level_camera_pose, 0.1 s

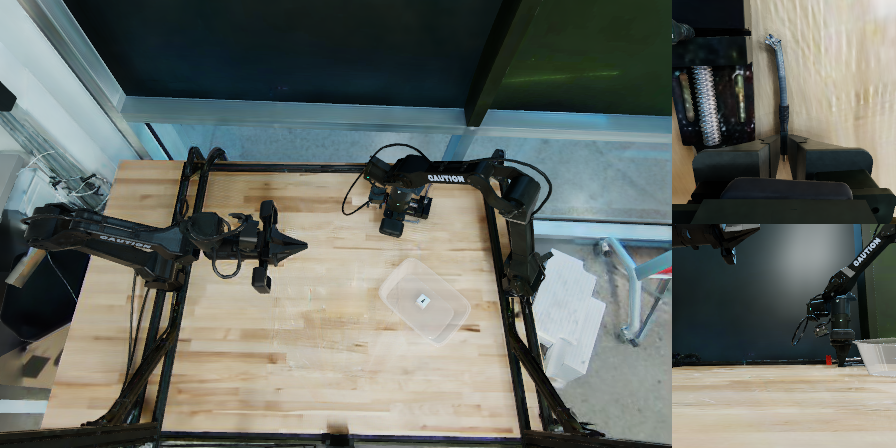R 166 1027 506, -3 100 0, -28 -1 -96, 5. Camera 1041, 0 91 43, 100 0 0
R542757377497600500472499404005

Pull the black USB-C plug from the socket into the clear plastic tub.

R542757377497600500472499404000
